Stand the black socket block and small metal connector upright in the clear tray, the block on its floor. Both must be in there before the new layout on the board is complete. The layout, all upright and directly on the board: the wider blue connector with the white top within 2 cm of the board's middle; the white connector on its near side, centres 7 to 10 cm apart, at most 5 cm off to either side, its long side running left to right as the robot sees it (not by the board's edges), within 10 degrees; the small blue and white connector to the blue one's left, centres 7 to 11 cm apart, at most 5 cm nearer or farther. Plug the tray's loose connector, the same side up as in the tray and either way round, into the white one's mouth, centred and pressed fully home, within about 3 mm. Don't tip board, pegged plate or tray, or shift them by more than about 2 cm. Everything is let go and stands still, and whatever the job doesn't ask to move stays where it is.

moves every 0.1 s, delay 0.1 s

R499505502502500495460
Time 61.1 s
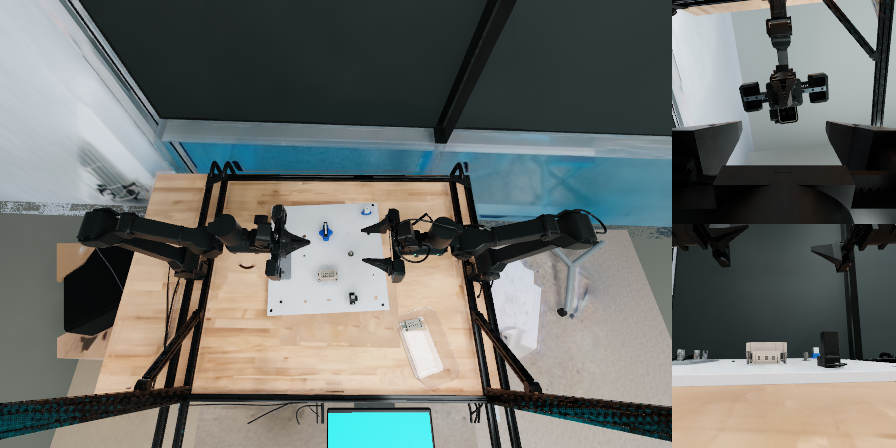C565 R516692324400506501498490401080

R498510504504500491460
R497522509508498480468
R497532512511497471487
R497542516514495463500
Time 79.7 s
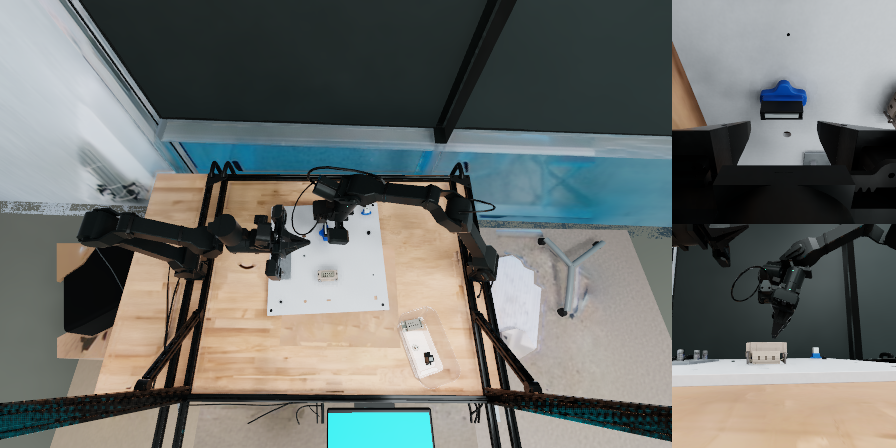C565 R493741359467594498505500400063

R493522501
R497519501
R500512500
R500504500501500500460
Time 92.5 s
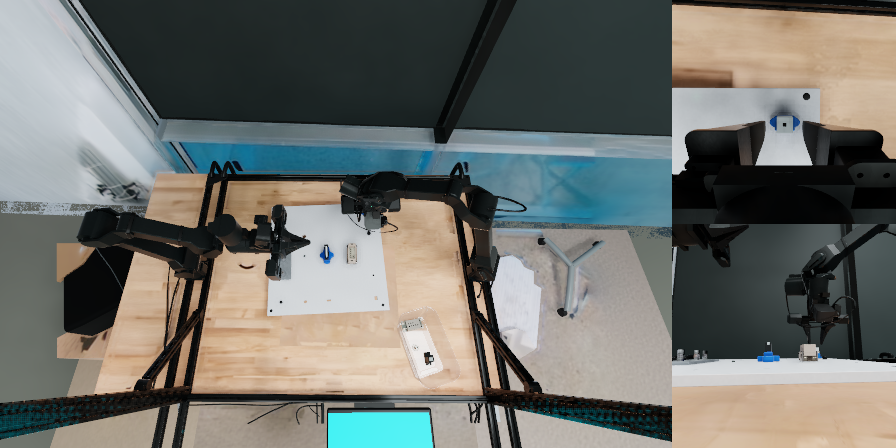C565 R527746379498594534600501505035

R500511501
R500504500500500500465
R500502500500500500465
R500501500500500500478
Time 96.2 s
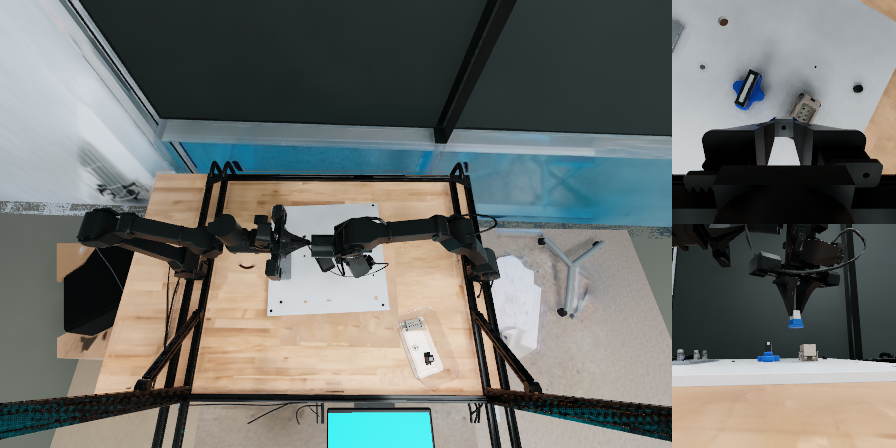C565 R506731336492595530588493546016

R502498504
R501499502
hold
hold
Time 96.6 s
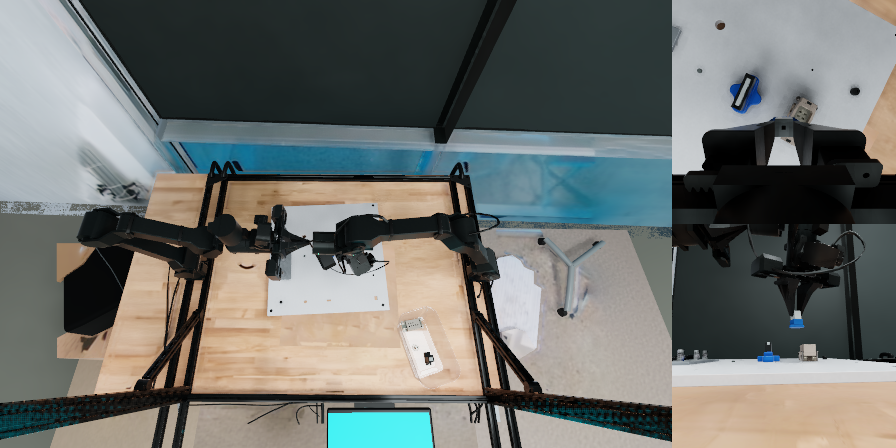C565 R507731337492595530588493547016

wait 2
R503501497
R506503494500500502490
R507507483500499504490
R507510473499499505490
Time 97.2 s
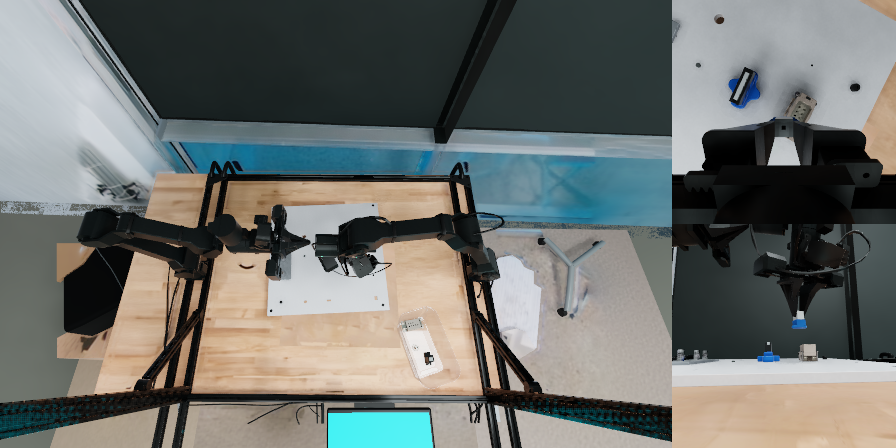C565 R509732334489595530588495547016

R499510464499499504490
R492509462500499503490
R478509470500499503490
R468510480
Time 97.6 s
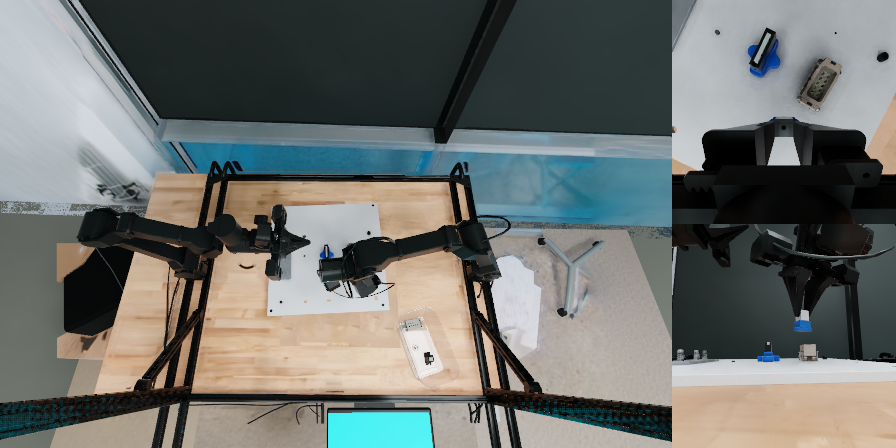C565 R506736320484594529587500549016

R469514492
R475519497
R486518499
R495513500
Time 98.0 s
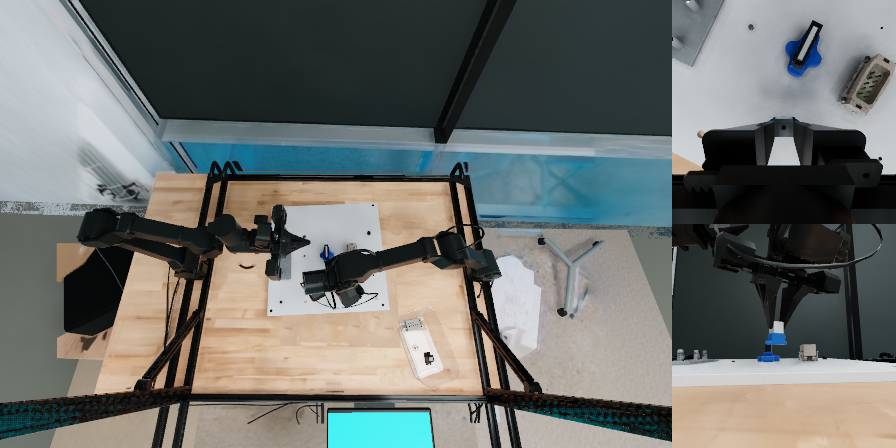C565 R496742318483594529587501549016

R500507500
R500503500
hold
hold
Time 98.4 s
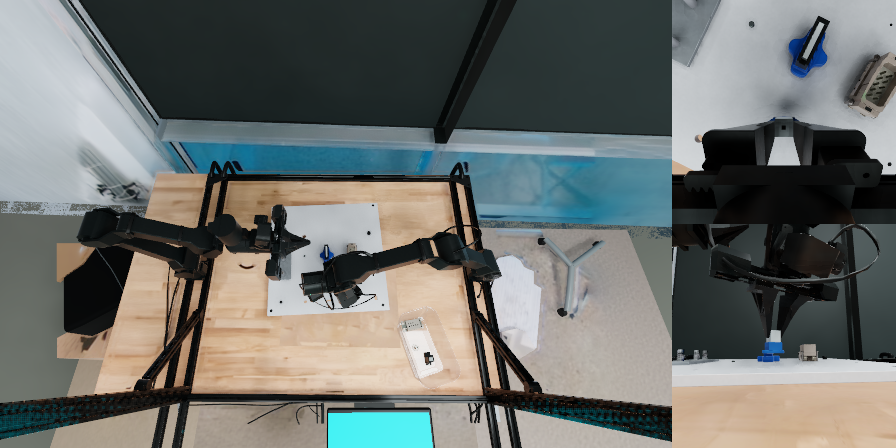C565 R496744318483594529587501549016

R500502500
R500505499
R500505499
R500504500
R500504500
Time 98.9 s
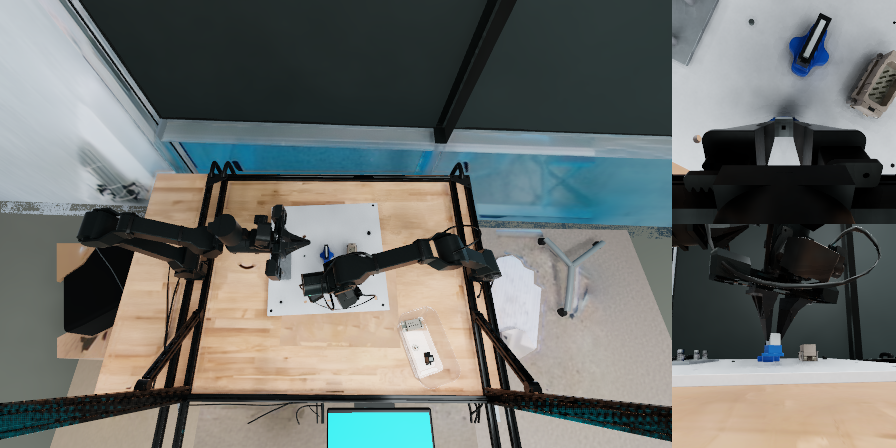C565 R496746318483594529587501549016

R500505500
R499505500
R500505500
R500505500
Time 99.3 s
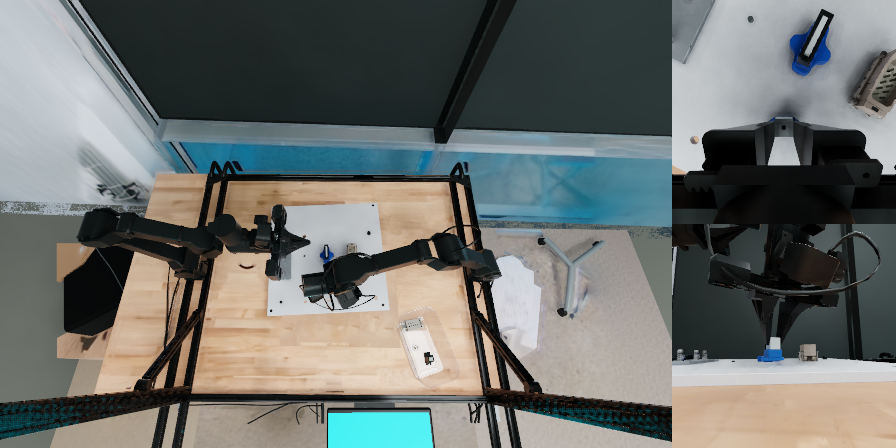C565 R496747318483594529587501549016

R500505500
R500504500
R500505500
R500506500
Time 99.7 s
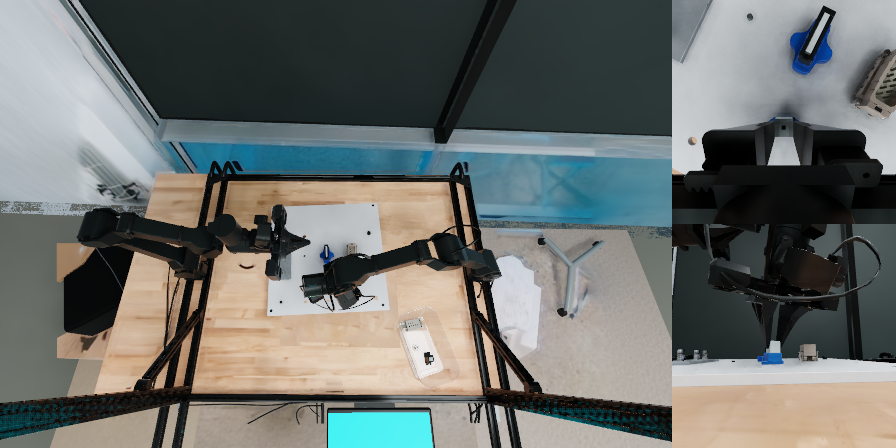C565 R496748318483594529587501549016

R500500500
R500500500
hold
hold
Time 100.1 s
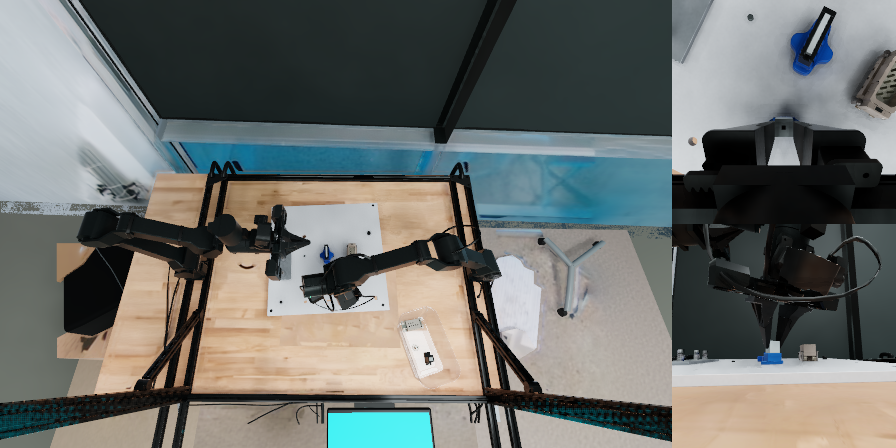C565 R496748318483594530587501549016

R500501500500500501515
R500501500500500501515
R500502500500500500513
hold
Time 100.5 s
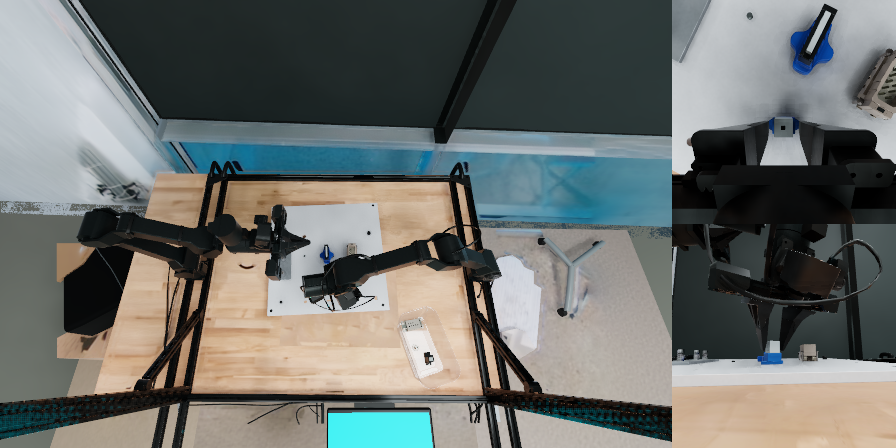C565 R496749318483594529587501549030

hold
hold
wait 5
R502492499499502500500
R503485499499503500500
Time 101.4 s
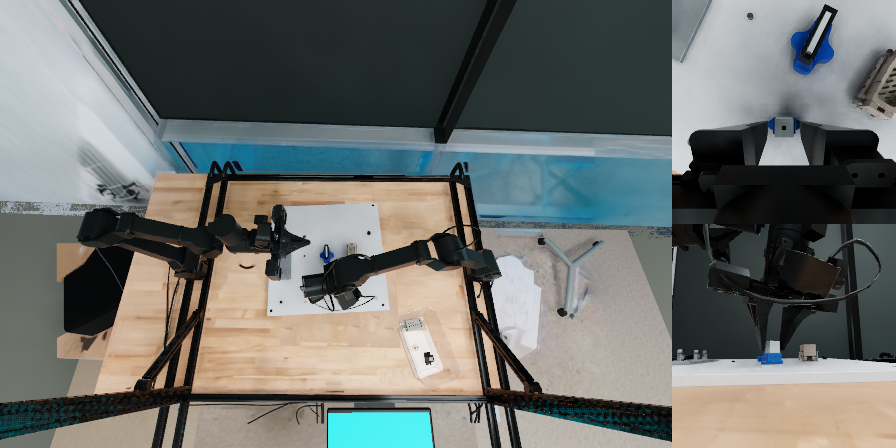C565 R496748318482594529587501548030

R514478493495516501500
R525476489490528503500
R533482484488539503500
R535492482488542502500
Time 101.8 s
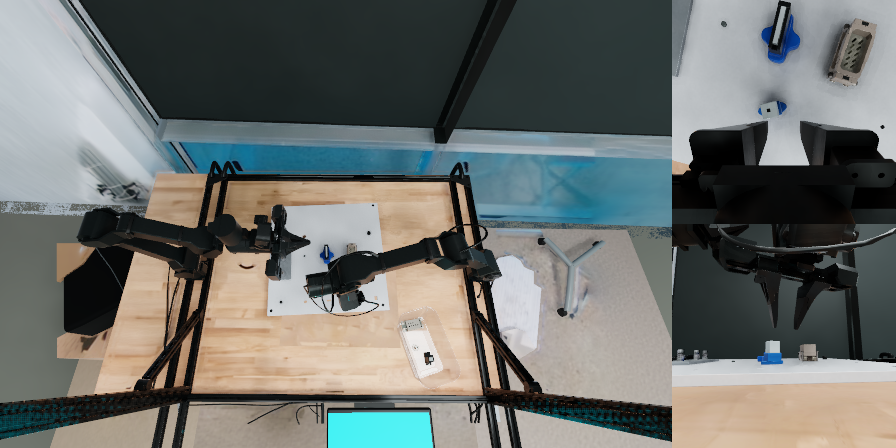C565 R504739314488596525598508516030

R538498482489544501500
R538500481490544500500
R538501481491545499514
R538501482492545498514
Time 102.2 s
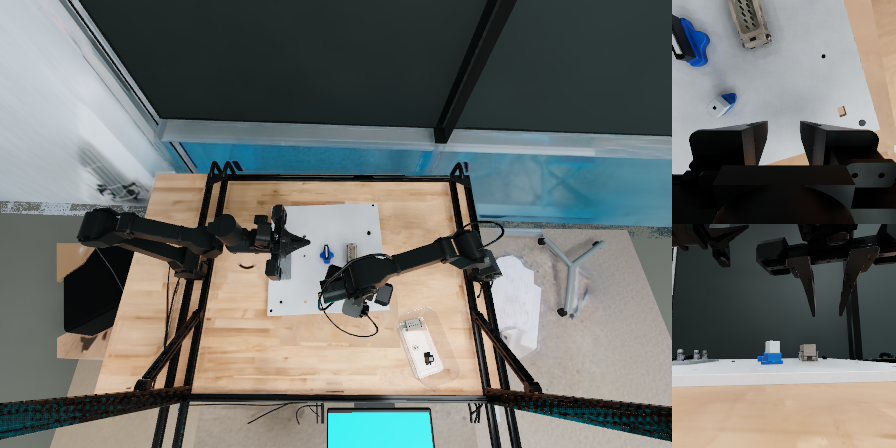C565 R519738307501599517589507454035

R538501482494545497508
R537502481495545496500
R535501482497542495500
R533501483498539495500
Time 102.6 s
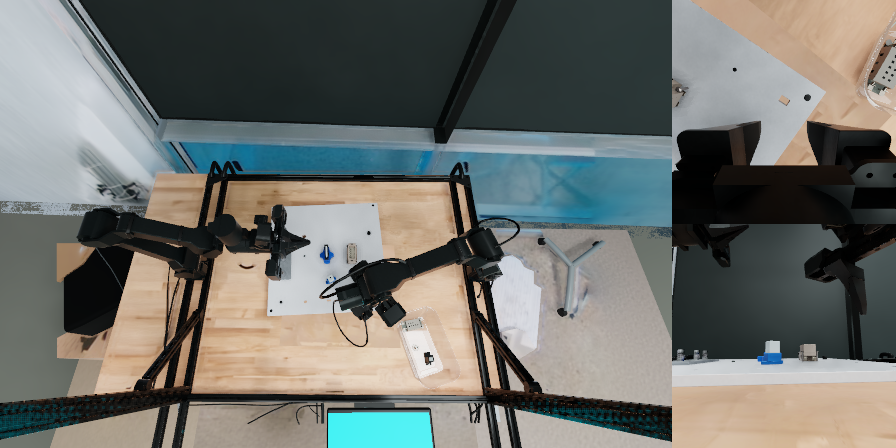C565 R534739300512599508545502411044

R523500488499527496500
R515500493499517497500
R506500497500507498500
R502500498
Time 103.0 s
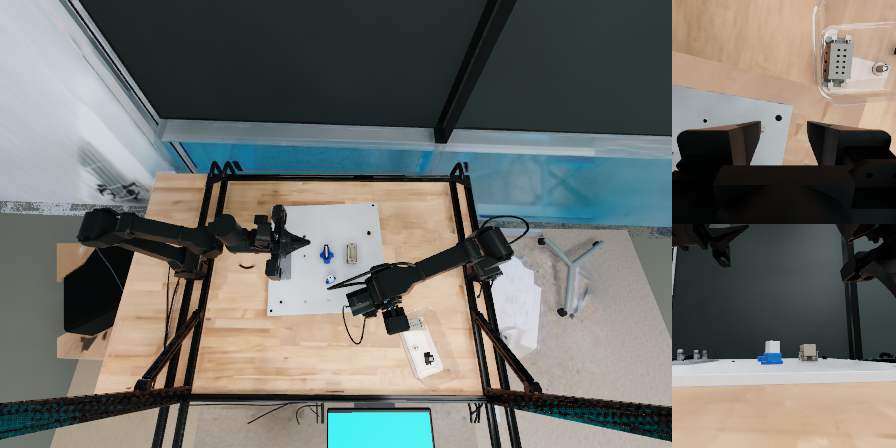C565 R541738296517598504518501402044

hold
hold
hold
R501497500
R502494499
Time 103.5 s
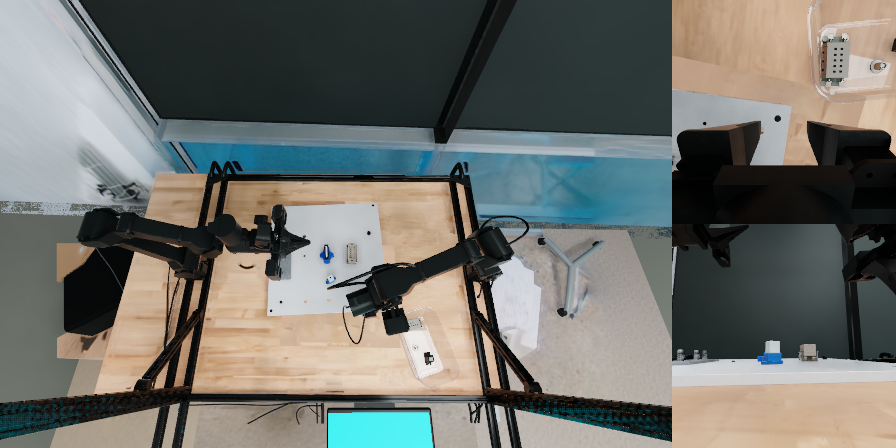C565 R541738296518598504518501402044

R514496492
R525497485
R540500475
R548501470499500500500
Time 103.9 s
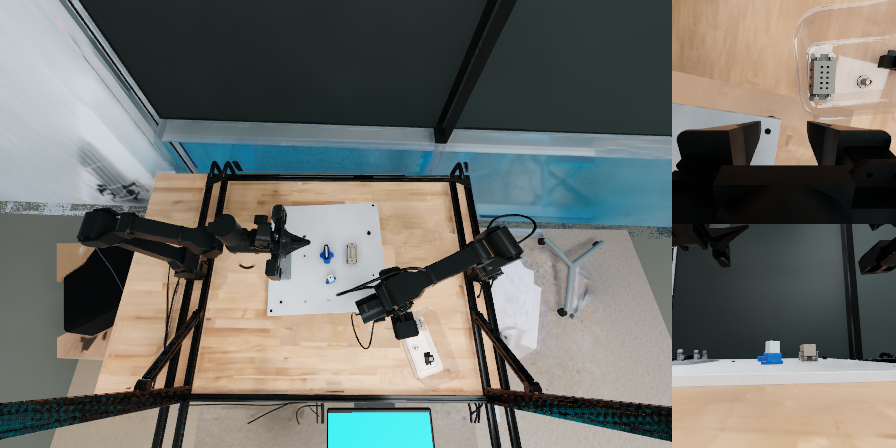C565 R550736291518598505519501402044

R541508475
R528513482
R512527492
R504539497
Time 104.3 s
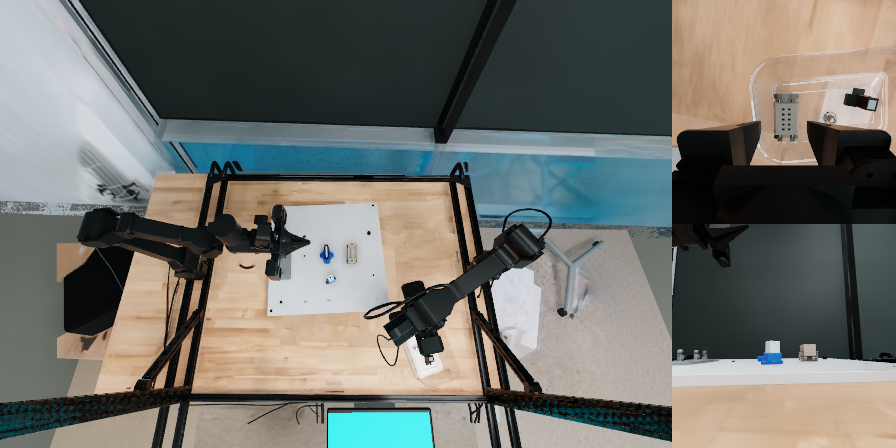C565 R563742283517598504519501402044

R499537500
R500528500
R500516499
R501510500
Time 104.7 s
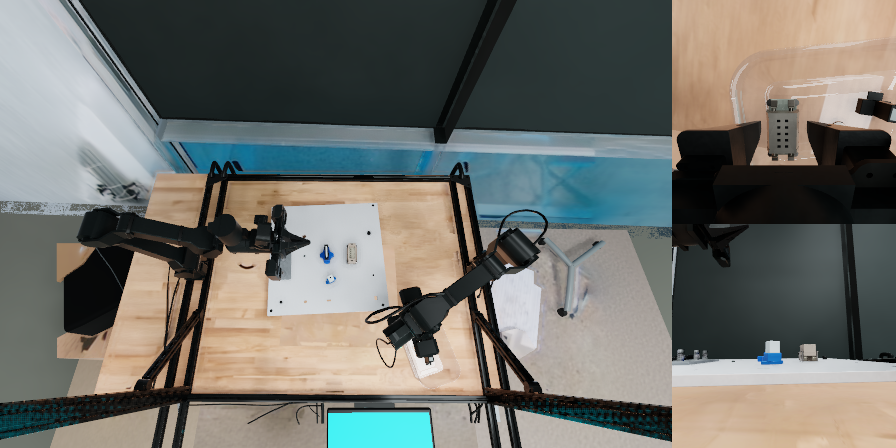C565 R562754283517598504519501402044

R500505500500500499460
R501502500500500499460
R500500500500500500467
R500500500500500500468
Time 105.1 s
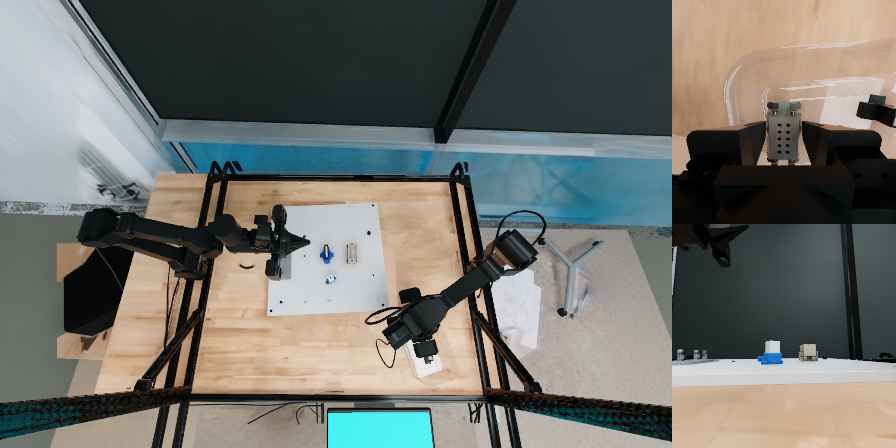C565 R563755283518598504519501402033

R500501500500500500468
R501493500
R501485500
R500468500
R500456501
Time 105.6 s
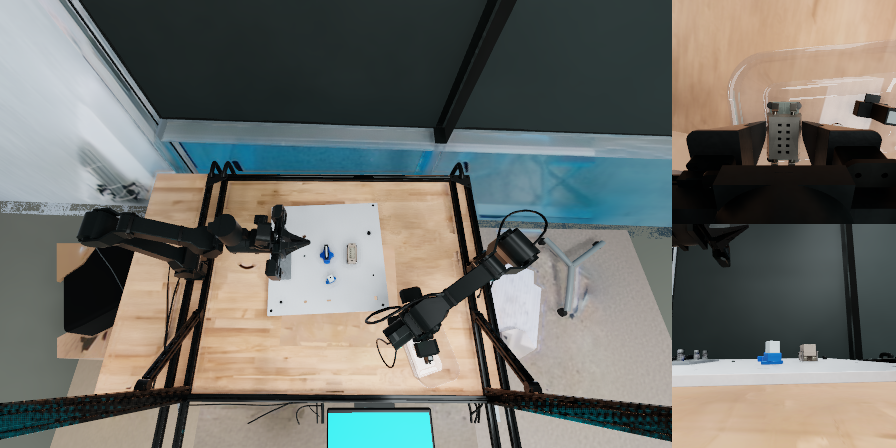C565 R562749283517598504519501402033

R499462500
R499475500
R500489500
R500496500
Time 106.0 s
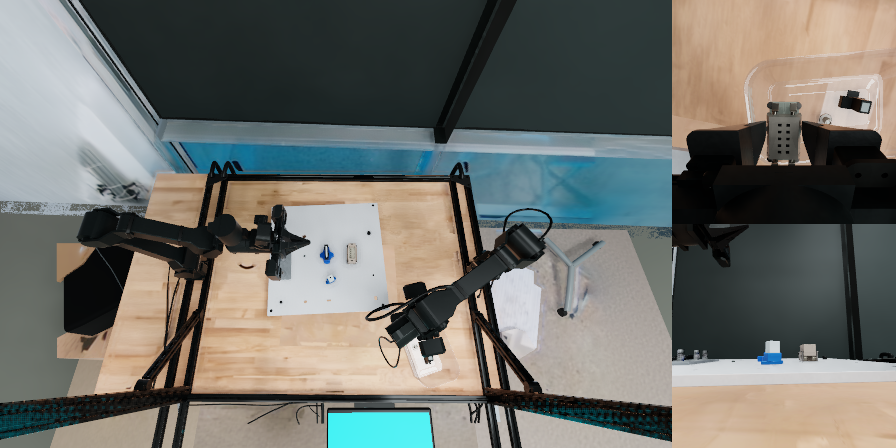C565 R562738283517598504519501402033

hold
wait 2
R495500505500504500490
R492500510500508500490
R481499520499519500490
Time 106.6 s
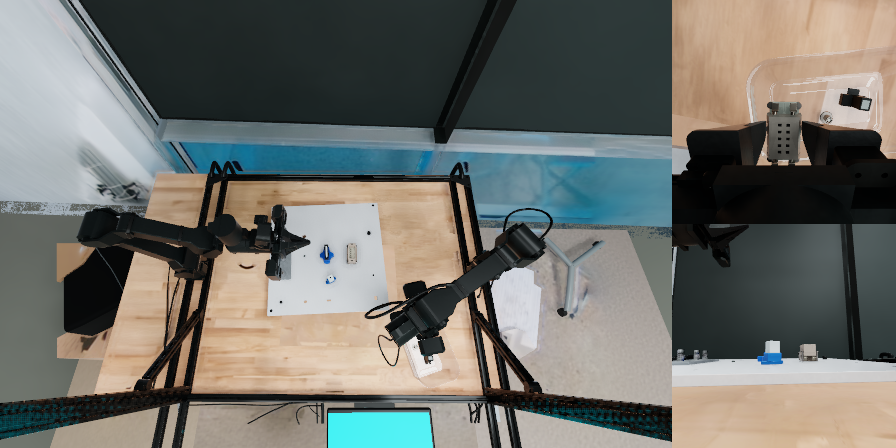C565 R561738285518598503514501401033

R474500528499528500490
R465500537500537500490
R462500541500541499490
R459499544499543500490
